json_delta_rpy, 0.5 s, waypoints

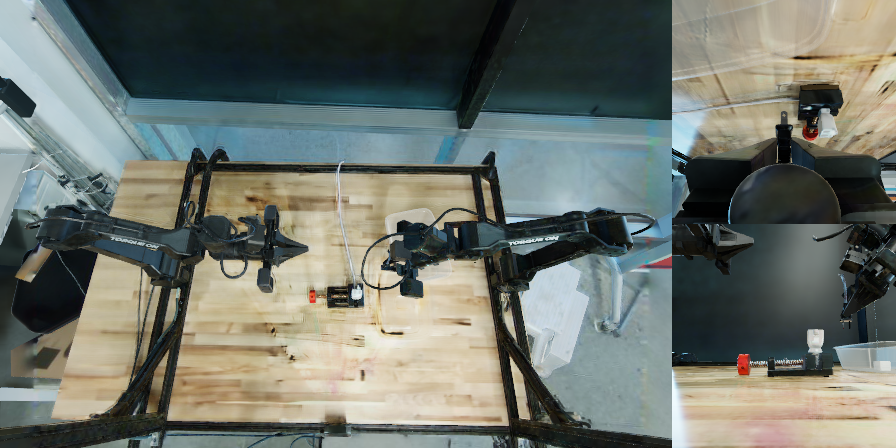R 337 -8 122, 64 0 -76, 0 100 0, 12. Camera 470 289 1036, 0 -41 -91, -100 -2 1

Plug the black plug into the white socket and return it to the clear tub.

{"arm": {"position": {"x": -84.1, "y": -66.4, "z": -16.1}, "rotation": {"roll": -0.4, "pitch": 0.2, "yaw": 0.4}, "grip": 0.00}}
